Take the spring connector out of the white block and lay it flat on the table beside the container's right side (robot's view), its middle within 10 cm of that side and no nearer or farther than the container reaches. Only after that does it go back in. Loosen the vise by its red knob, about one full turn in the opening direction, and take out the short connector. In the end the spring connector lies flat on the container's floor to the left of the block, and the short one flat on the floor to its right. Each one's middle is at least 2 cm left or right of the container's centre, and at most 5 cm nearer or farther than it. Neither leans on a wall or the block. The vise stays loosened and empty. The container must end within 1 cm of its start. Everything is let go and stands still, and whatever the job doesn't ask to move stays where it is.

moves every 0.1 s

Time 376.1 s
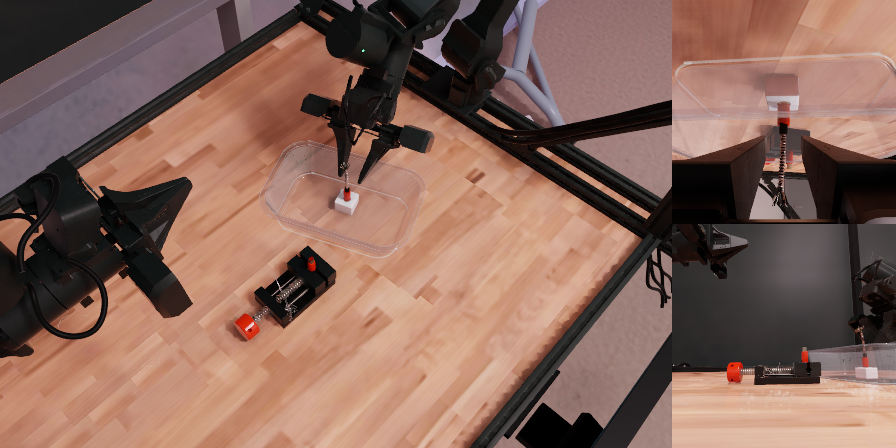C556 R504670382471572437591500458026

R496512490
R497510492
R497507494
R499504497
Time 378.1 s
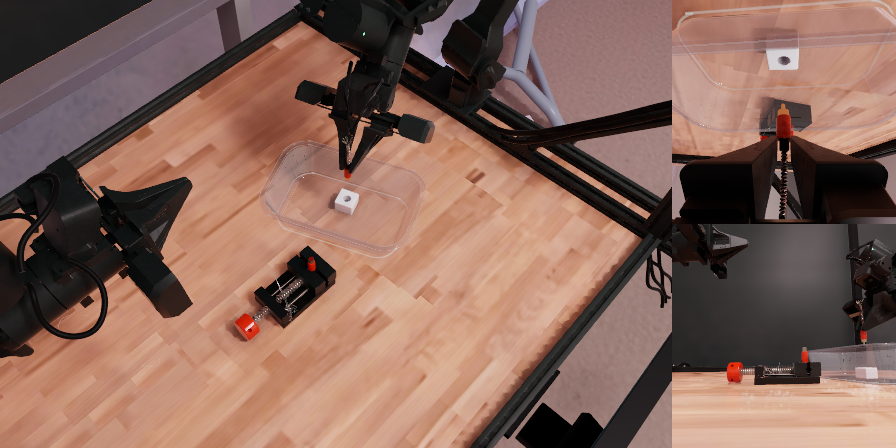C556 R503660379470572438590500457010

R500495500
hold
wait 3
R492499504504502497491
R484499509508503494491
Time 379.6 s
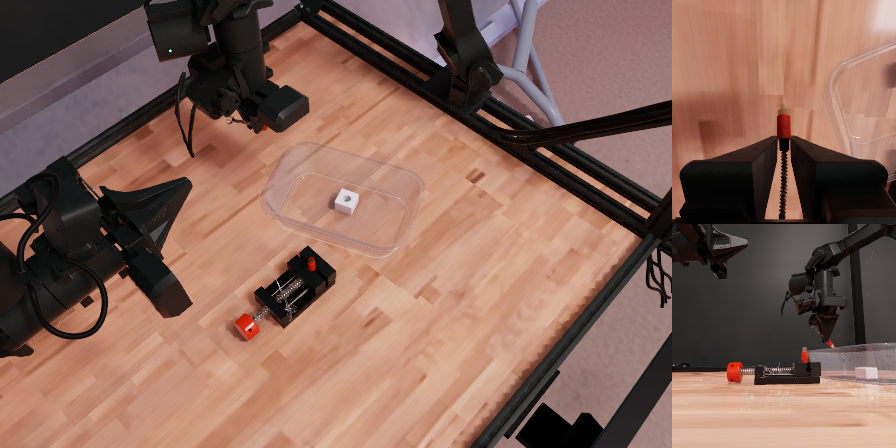C556 R469662401505600498572495431010

R482532514522510483491
R493538506520509484491
R499535501513506490491
R499529501507504494491
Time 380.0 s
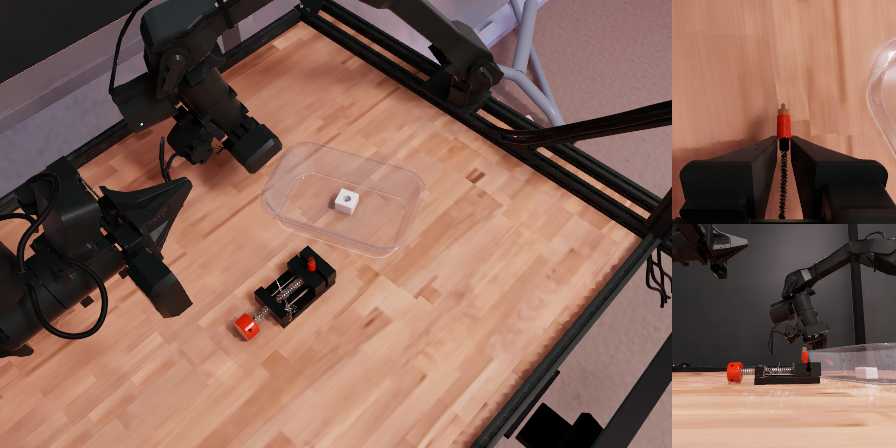C556 R466675404524595519564500423010

R500517501503501497491
R500511500
R500505500
R500502500
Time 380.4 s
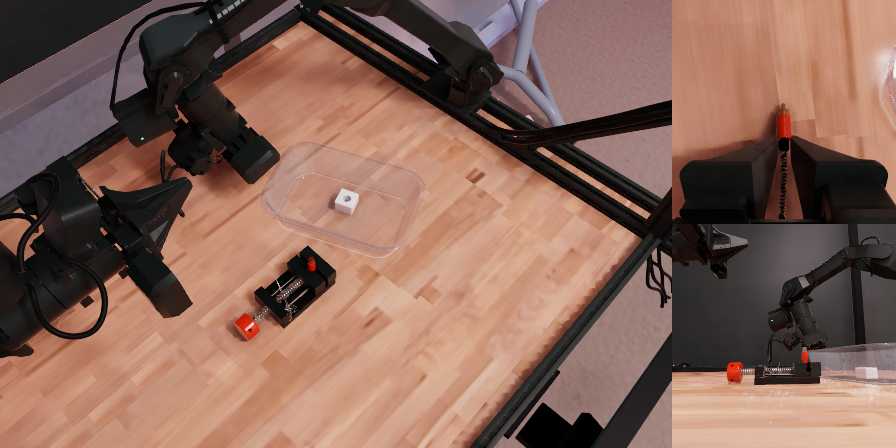C556 R465679404525595521564500423010

hold
hold
R501500500500500500534
R501500500500500500534
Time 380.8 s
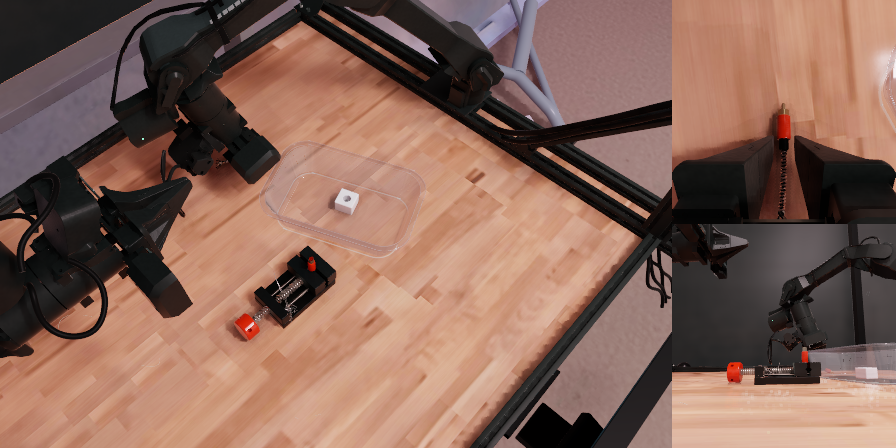C556 R466679404525595521564500423025

R500500501500500500527
R500501500500500500508
hold
hold
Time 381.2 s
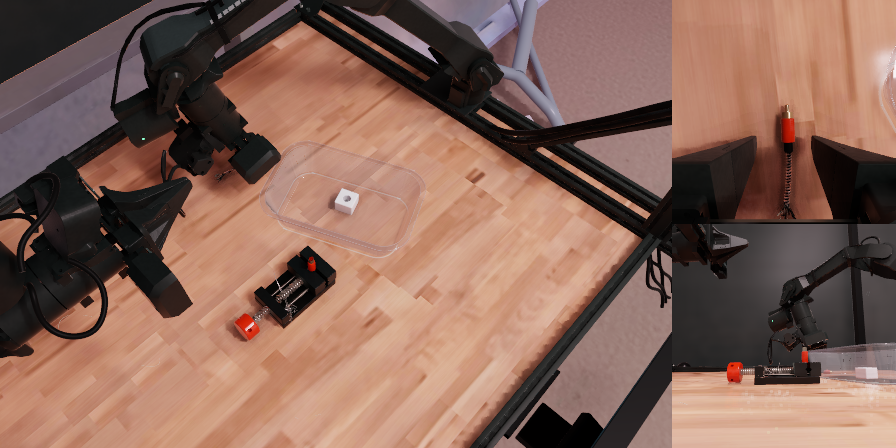C556 R466680404525595521564500423042

hold
R500490500500500502500
R500481500500499503500
R500466499498497510500
R500457498497496515500
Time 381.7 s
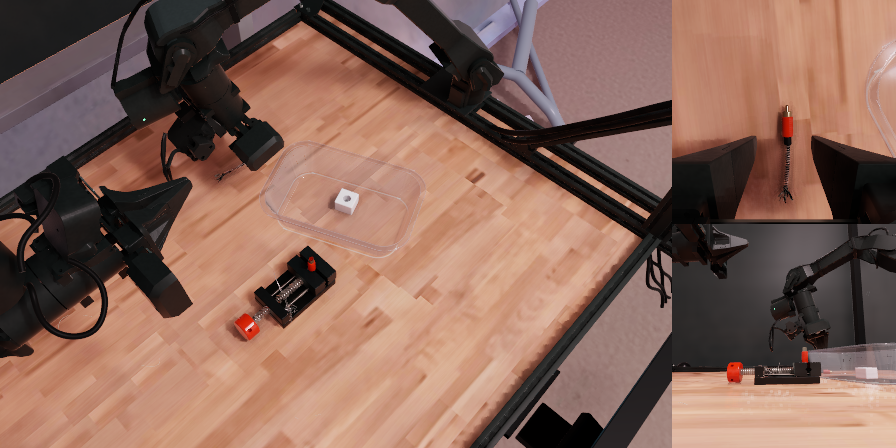C556 R466670404516597520565505424042

R501462480493495522500
R503473463489495526500
R505487447488496526500
R506495440488497524500
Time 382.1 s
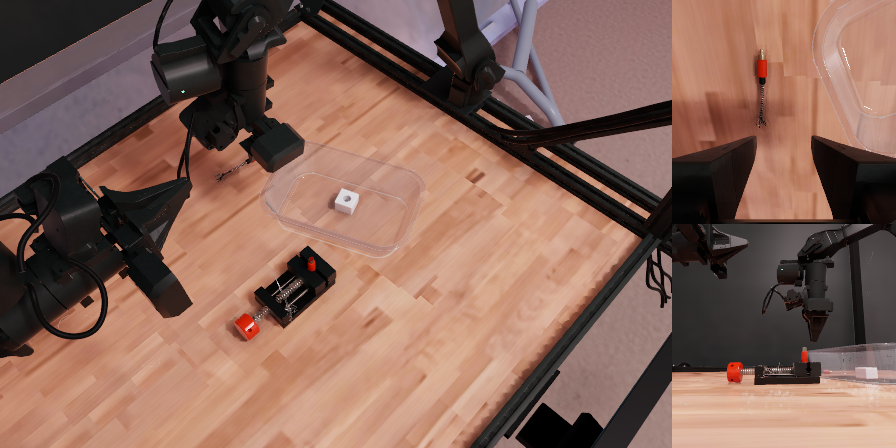C556 R467661388482598506566517427042

R507501438492497519500
R508502439495496516500
R507503439498497513500
R508505440500497511500
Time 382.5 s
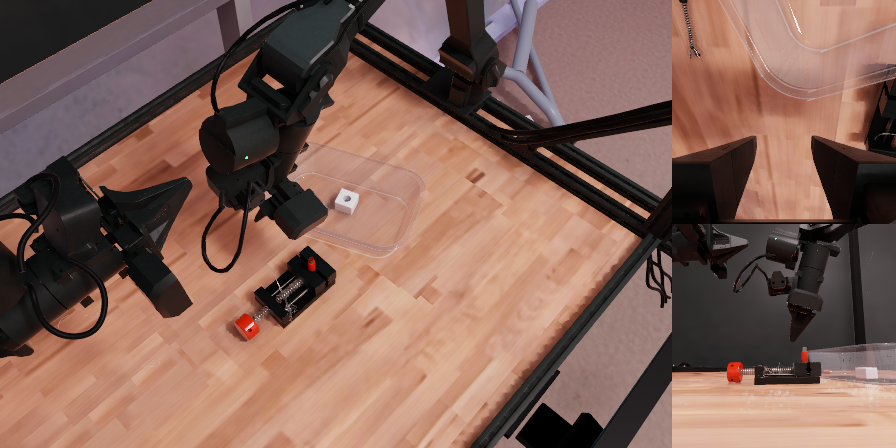C556 R470662363461592499565527429042

R508505439502497510500
R509505440503497510500
R509505439503497510500
R508504440503497509500
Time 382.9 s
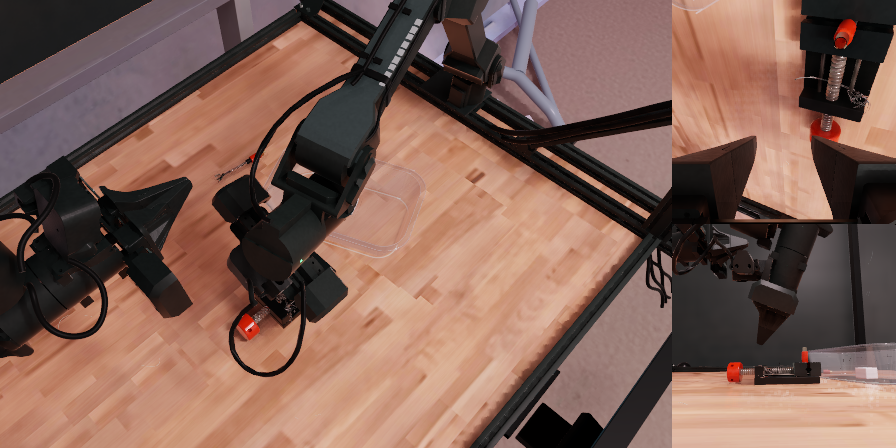C556 R474665338448586500564539434042

R504512453507498511500
R501519466510499514500
R498521484510500512500
R497517497509500509500
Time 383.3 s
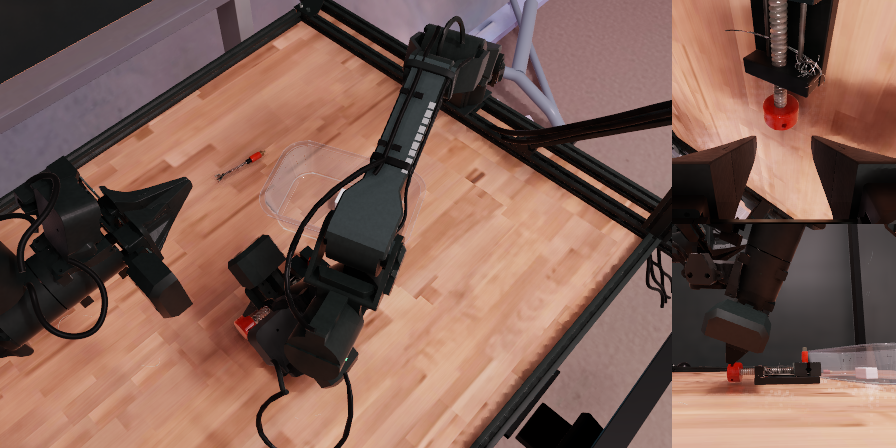C556 R475672327435576508558556441042

R497508502505500504500
R499502501
hold
hold
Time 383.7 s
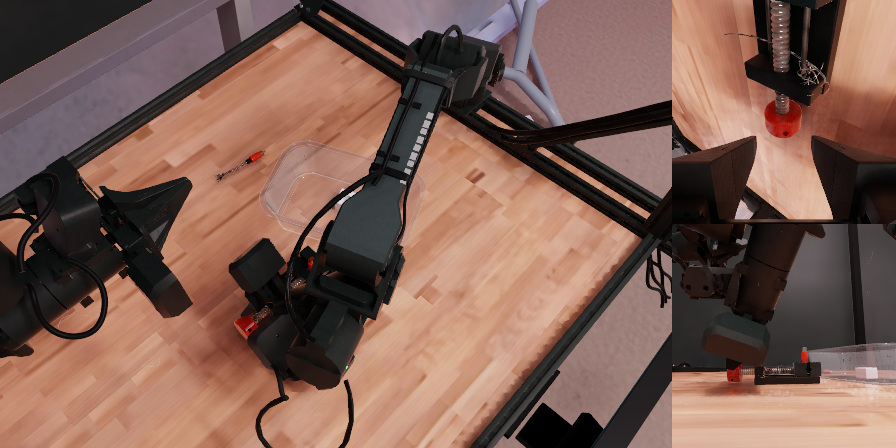C556 R474673327433574511556559442042

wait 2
R496506503
R492512506499500501500
R492513506
R494509505
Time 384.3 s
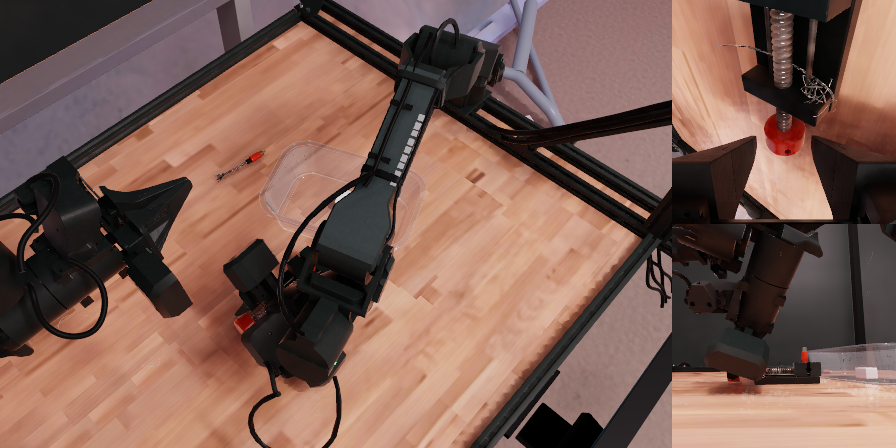C556 R471677329433573510556559442042

R498504502
R500502501
hold
hold
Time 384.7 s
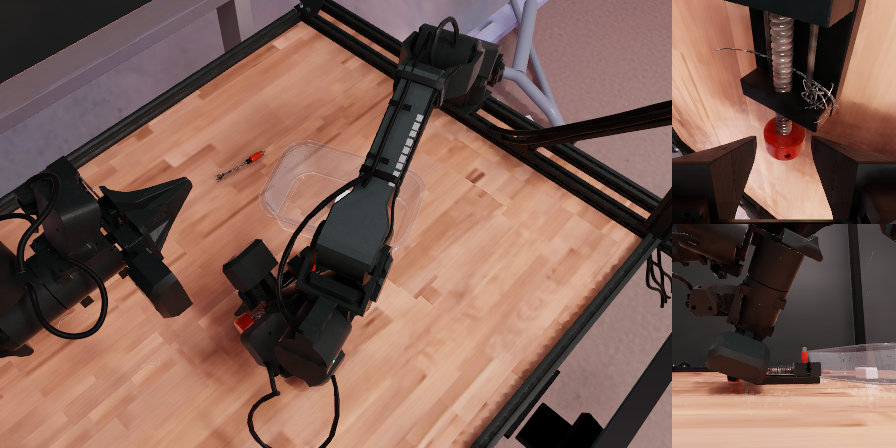C556 R471677330433573510556559442042

R500501501499500499479
R500502501498500498479
R499502500490500490486
R499501500483500483490
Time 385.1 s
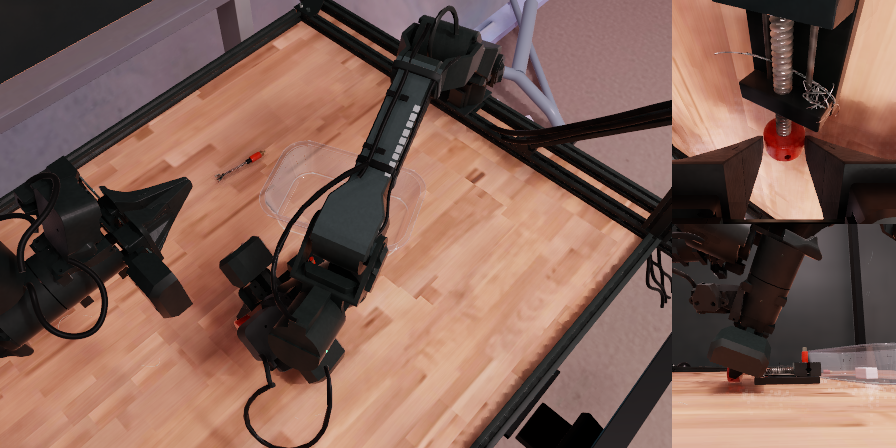C556 R471678330439579503561549438032

R499501500476499476490
R501501499472498473490
R500500500470498471490
R500501500469498470490
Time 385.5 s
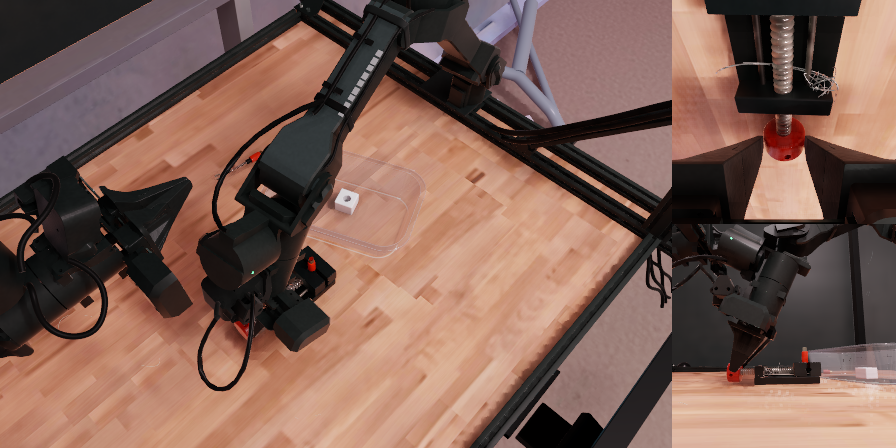C556 R471678330473591469570496428032

R501501500470498471490
R501501500471499472490
R501501499477499477490
R501500500481499482490
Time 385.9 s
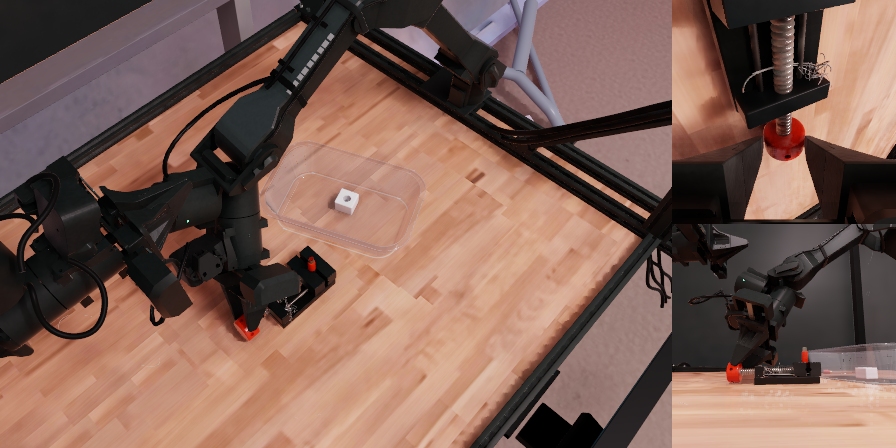C556 R471678329504578437559448438032

R501501500490499490490
R501501499497500497490
hold
hold
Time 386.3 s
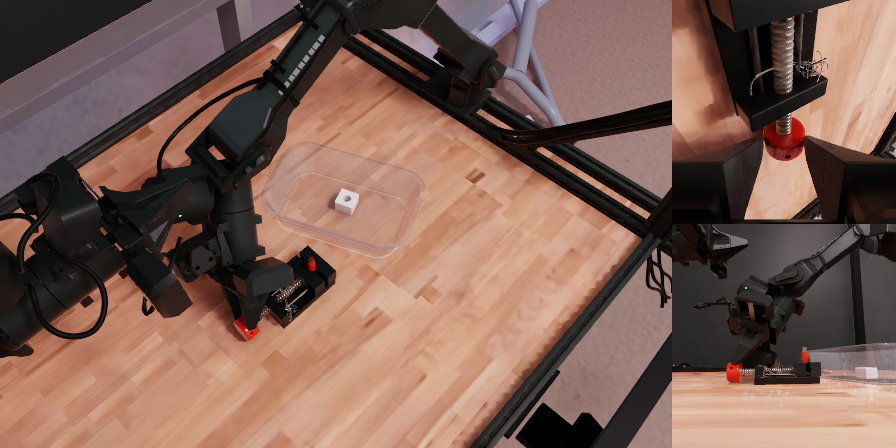C556 R471678329508574433556441441032

hold
hold
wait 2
R500500499507500506514
R500499500513500513512
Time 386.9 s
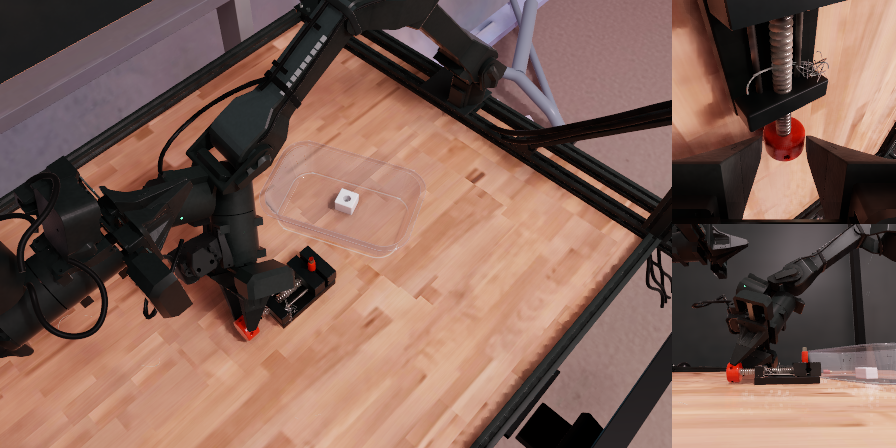C556 R471678329504578438558447438038

R500500499522501522509
R500501499528501527500
R500502500533502531500
R500501501533502532500
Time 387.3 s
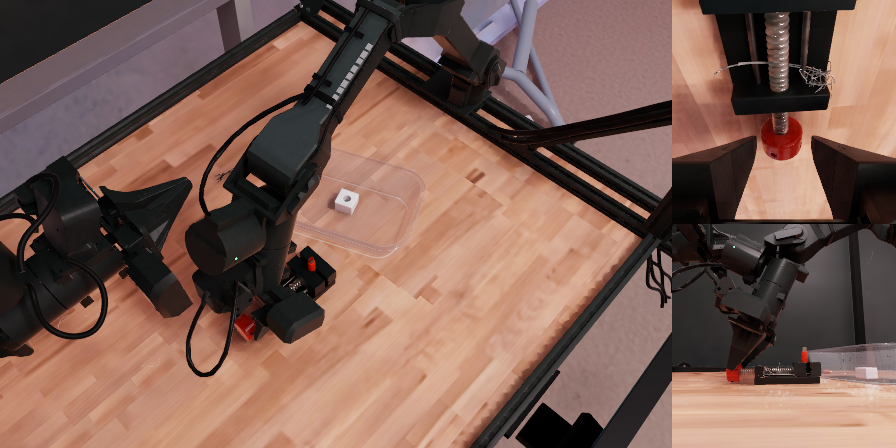C556 R471678329471591471570500428042

R500500501532502531500
R500499501531502529500
R499500502526502524500
R499500501520501520500
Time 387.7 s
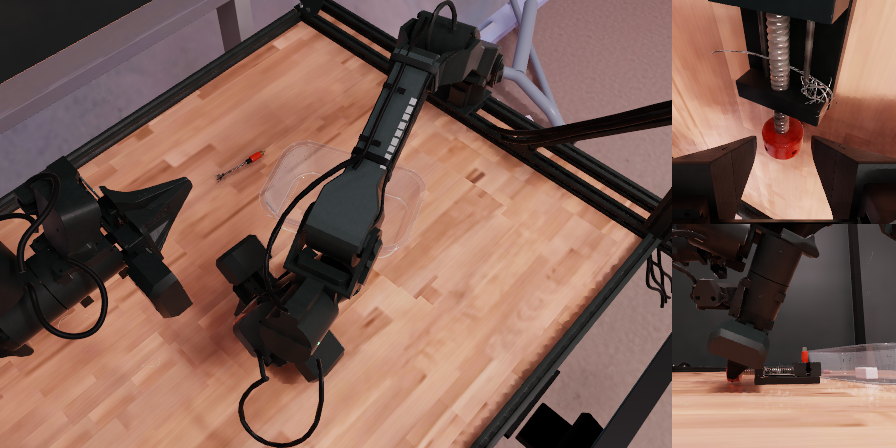C556 R471677329438578505559552438042

R499501501511501511500
R500500500504500504500
hold
hold
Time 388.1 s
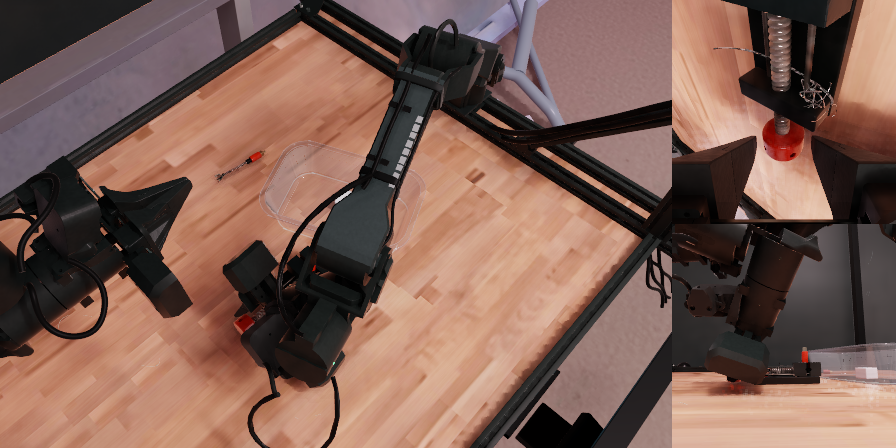C556 R471678330433573510556559442042

hold
hold
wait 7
R499501501499501499479
R499501501497500498479
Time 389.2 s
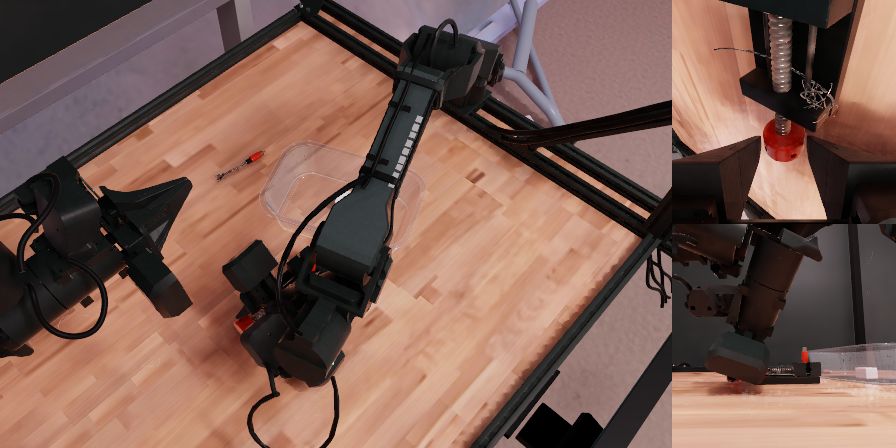C556 R471678330433574510556559442034

R500501500490499490486
R500501500483499483490
R500500500476499476490
R500500499472499473490
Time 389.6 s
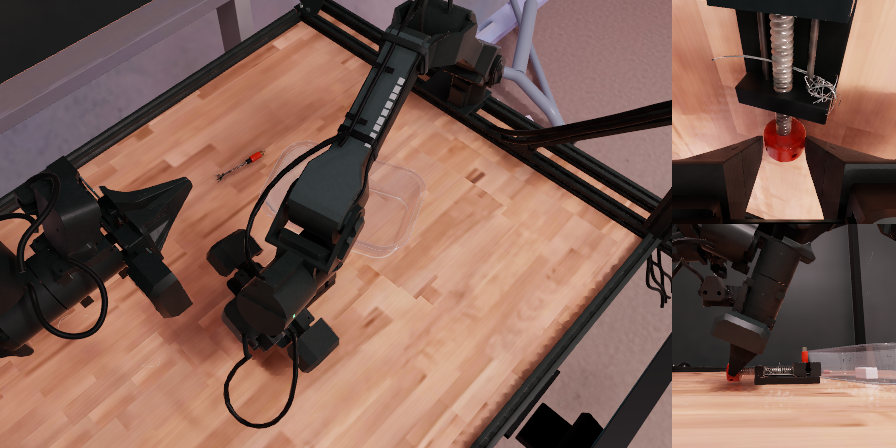C556 R471678330454588489567526431032

R500500500469499471490
R501501500469498470490
R501501499470498471490
R501501499471498472490
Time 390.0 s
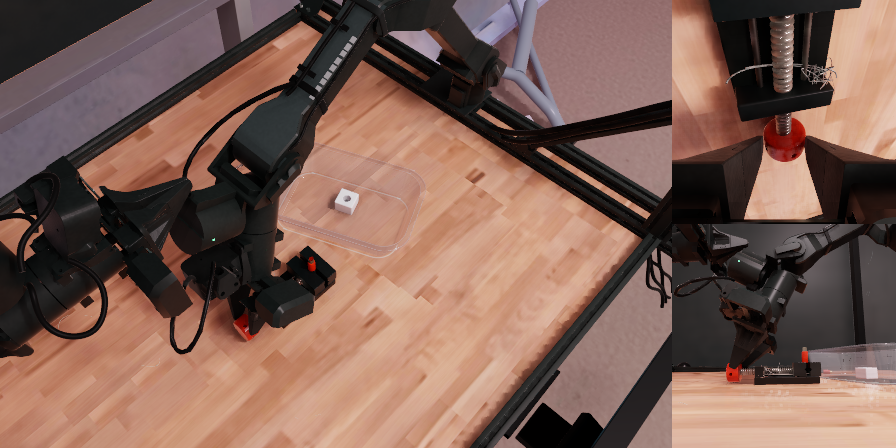C556 R471678329491586450566468432032

R502501500476498477490
R501500500481499481490
R501501499491499490490
R501501499497499497490
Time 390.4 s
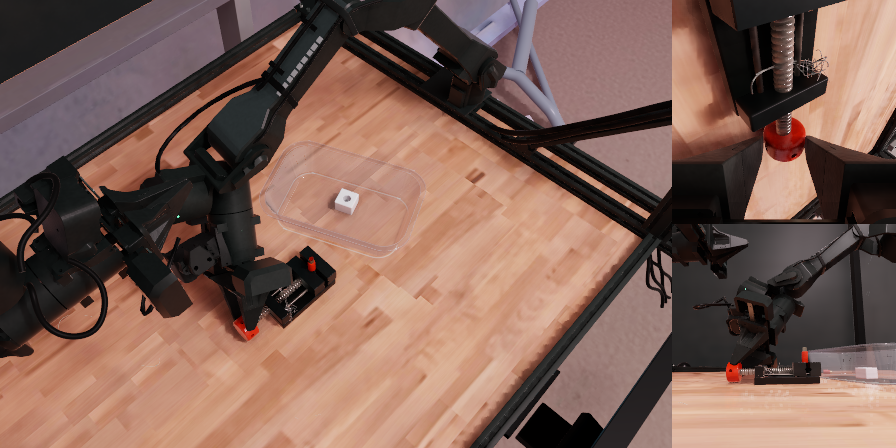C556 R471678329509574433555440442032

hold
hold
R500500499507501506514
R499498500514501513512
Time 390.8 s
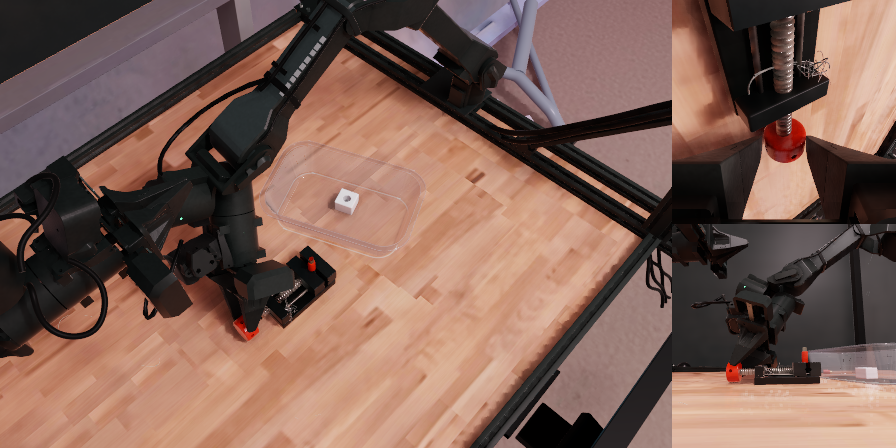C556 R471679329504578437558447438038

R500499499523501522509
R500499499528501528500
R500500500532502531500
R499500500533502532500
